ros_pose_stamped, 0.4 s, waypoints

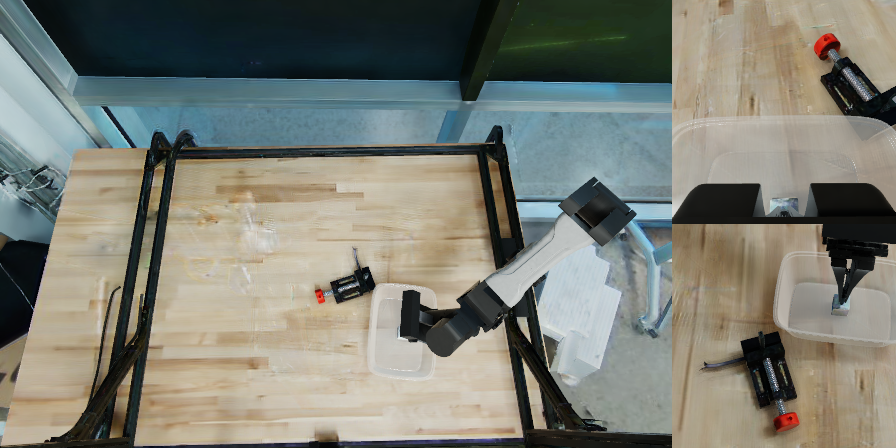R 279 135 42, 69 -9 -72, -13 -99 0, 5. Camera 446 319 1074, -1 -40 -92, -100 1 0
pose: {position: {x: 0.2788, y: 0.1353, z: 0.0416}, orientation: {x: 0.925, y: -0.061, z: 0.374, w: 0.023}}
gripper: {position: 0.0049}

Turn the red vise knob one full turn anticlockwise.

pose: {position: {x: 0.2774, y: 0.1342, z: 0.0393}, orientation: {x: 0.926, y: -0.059, z: 0.373, w: 0.027}}
gripper: {position: 0.0539}
